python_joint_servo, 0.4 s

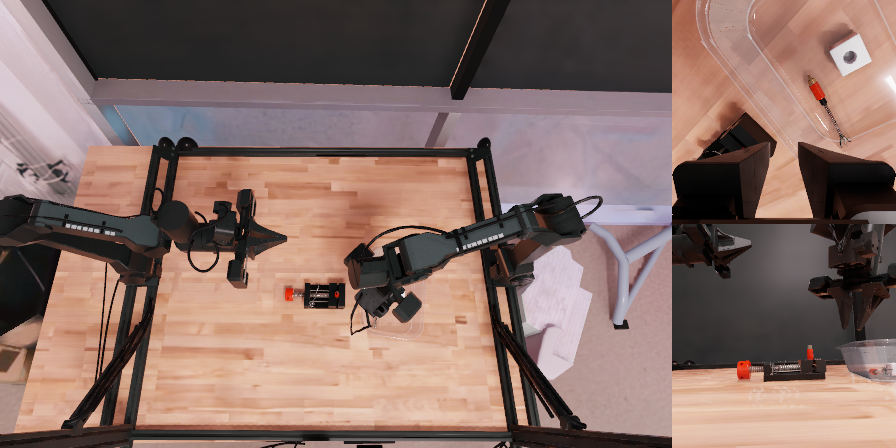R joints 11 97 68 -48 2 -35, 344 59 94, 23 0 -97, -70 70 -17, 22. Camera 472 308 1046, -4 -40 -92, -100 1 5
arm.servo_j([0.193, 1.694, 1.187, -0.834, 0.042, -0.611])
arm.gripper.move(0.022)

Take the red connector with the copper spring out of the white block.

arm.servo_j([0.229, 1.713, 1.193, -0.947, 0.081, -1.018])
arm.gripper.move(0.024)
